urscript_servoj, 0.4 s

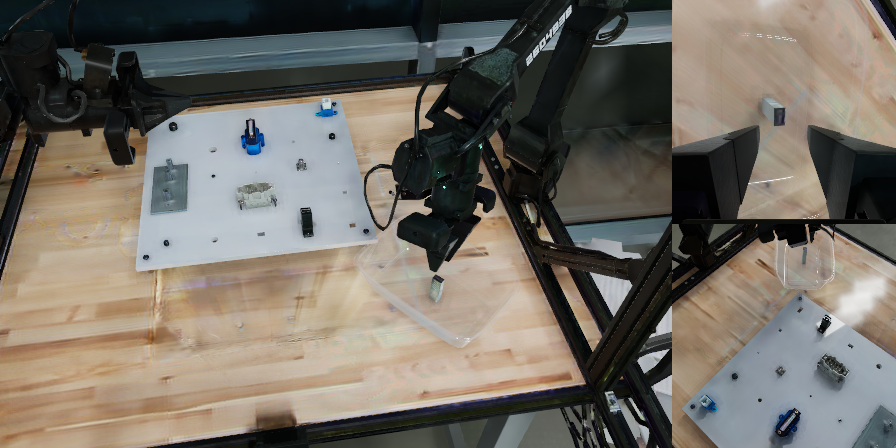R joints 35 78 49 -45 -11 82, 206 184 88, 12 32 -94, 70 64 31, 33. Camera 431 701 759, -9 -67 -74, -99 14 0
servoj([0.6063, 1.3542, 0.8499, -0.7774, -0.1865, 1.4395])
rq_move(148)

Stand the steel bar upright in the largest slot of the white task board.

servoj([0.7006, 1.5590, 1.0208, -0.9402, -0.0560, 1.5073])
